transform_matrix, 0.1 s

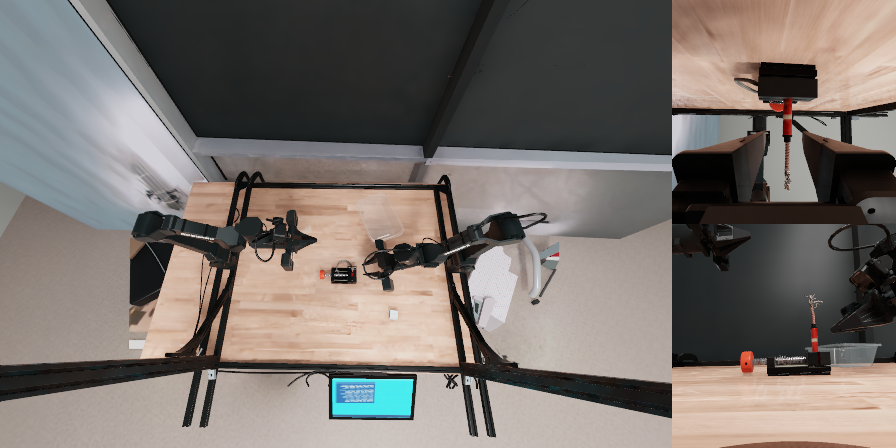R 363 41 80, 89 11 -45, -12 99 -1, 32. Camera 460 315 1058, 2 -42 -91, -100 -3 -1
matrix: -0.444 -0.123 0.887 0.363 -0.061 0.992 0.106 0.041 -0.894 -0.007 -0.448 0.080; gripper: 0.032

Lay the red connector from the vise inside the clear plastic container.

matrix: -0.422 -0.122 0.898 0.367 -0.046 0.992 0.113 0.045 -0.905 0.006 -0.425 0.078
